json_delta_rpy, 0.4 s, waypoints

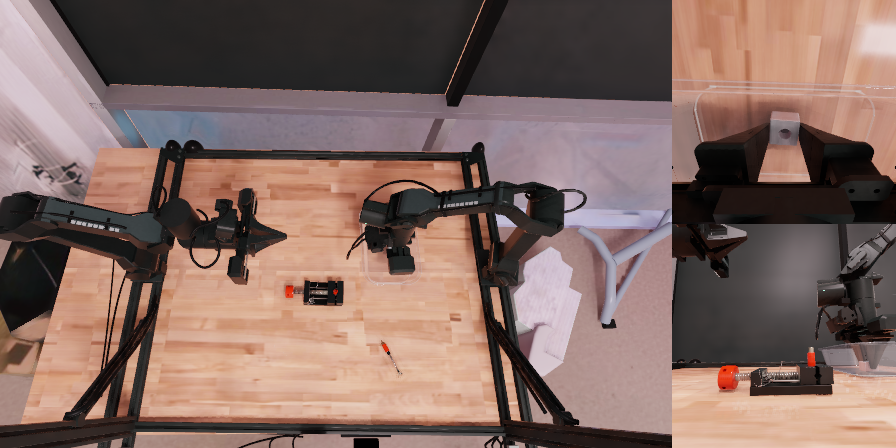R 266 -68 28, -2 0 -100, -6 100 0, 30. Camera 463 308 1017, -4 -41 -91, -100 0 5

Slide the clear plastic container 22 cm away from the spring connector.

{"arm": {"position": {"x": 0.2, "y": -60.0, "z": 0.0}, "rotation": {"roll": 0.2, "pitch": 0.1, "yaw": -0.2}, "grip": 0.13}}
